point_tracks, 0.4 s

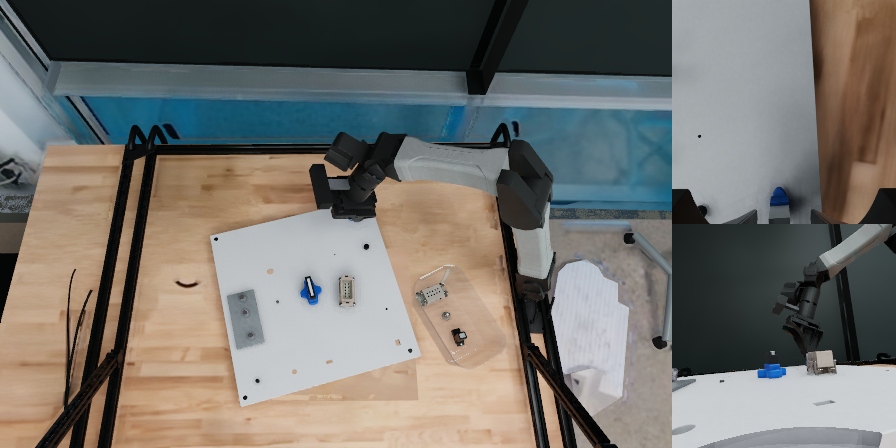R 47 -32 1105, -37 43 82, -21 -90 38, 46. Camera 1060, 2 -41 -91
0: (379.7, 183.6, 1.006)
1: (359.8, 222.9, 1.092)
2: (353.2, 197.3, 1.117)

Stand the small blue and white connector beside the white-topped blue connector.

0: (379.4, 184.2, 1.010)
1: (360.8, 224.0, 1.096)
2: (354.2, 199.0, 1.122)
